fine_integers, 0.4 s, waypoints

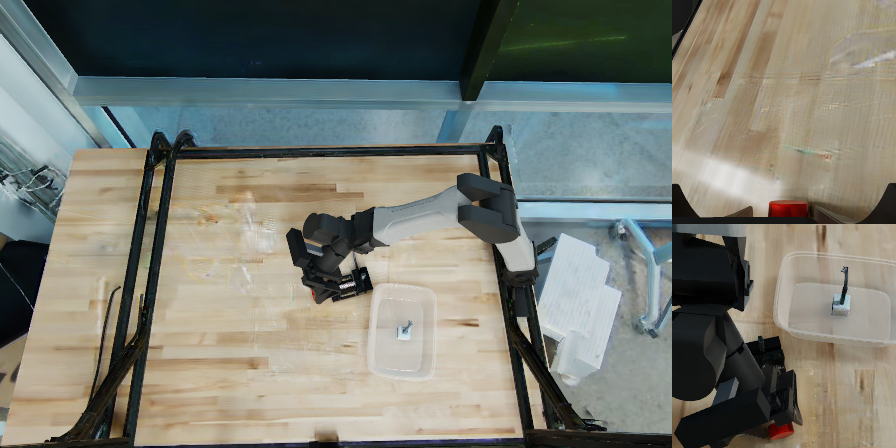R 482 37 32, 58 44 -69, 25 -90 -37, 53. Camera 446 319 1074, -1 -40 -92, -100 1 0
48248,3672,3161,-25356,-1566,-9113,5316

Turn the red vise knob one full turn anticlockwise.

48629,3514,4733,-28257,-4172,-11855,5434
